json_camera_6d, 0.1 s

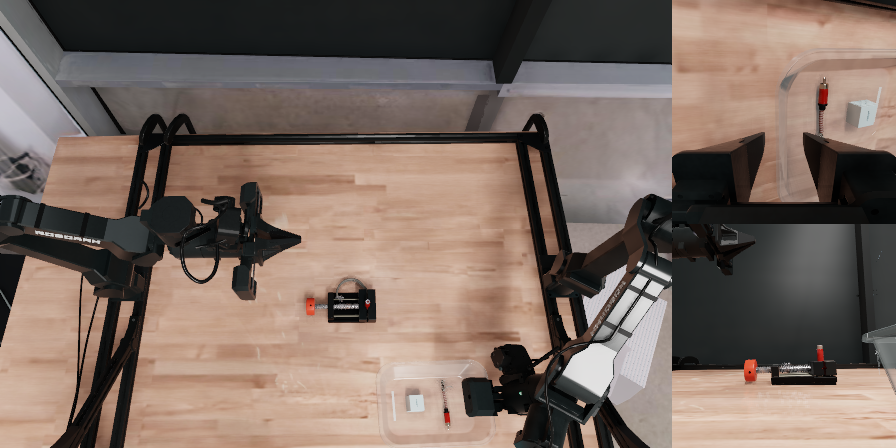R 279 331 906, -37 40 84, -93 -12 -36, 34. Camera 1012, 0 -41 -91
{"arm": {"position": [0.279, 0.331, 0.906], "rotation": [0.041, 0.909, -0.415, -0.926, -0.122, -0.356], "gripper": 0.034}}

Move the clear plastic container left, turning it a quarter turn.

{"arm": {"position": [0.290, 0.311, 0.873], "rotation": [0.039, 0.912, -0.409, -0.928, -0.119, -0.354], "gripper": 0.035}}
